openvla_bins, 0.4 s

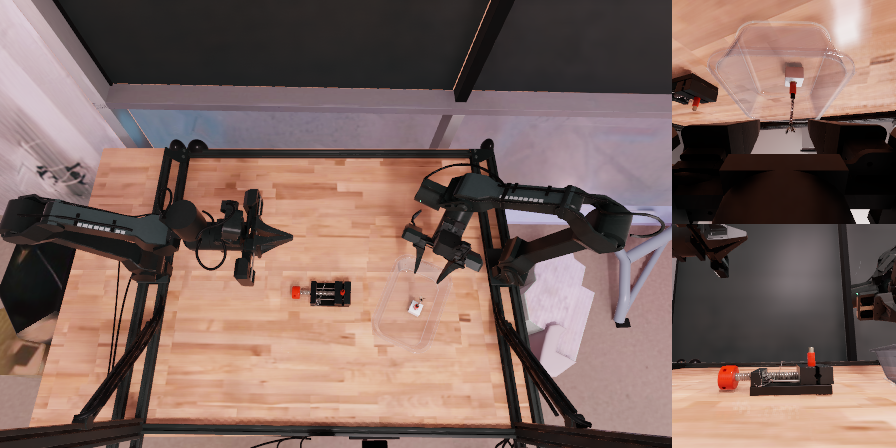R 215 117 957, -37 89 28, 91 41 -11, 52. Camera 1025, 3 -40 -92

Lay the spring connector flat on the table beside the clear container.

128 140 135 135 129 107 156
